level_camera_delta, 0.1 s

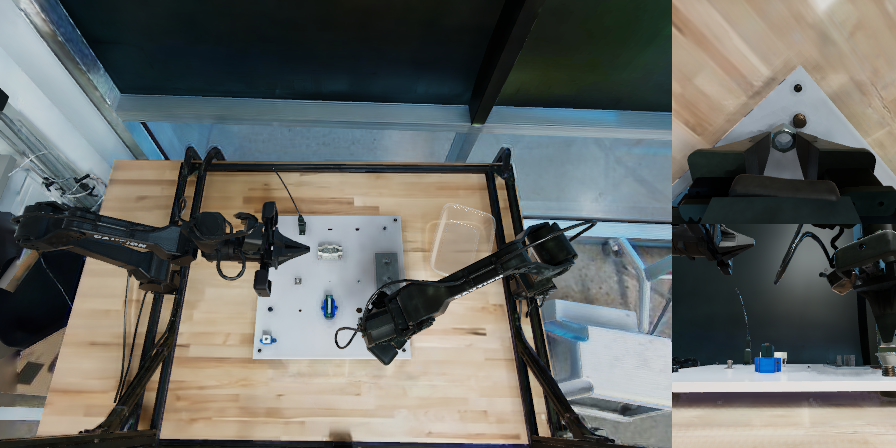R 145 970 177, -1 100 0, -68 -1 -73, 23. Camera 1050, 0 91 42, 100 0 0

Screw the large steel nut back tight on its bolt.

R494506494500500500477
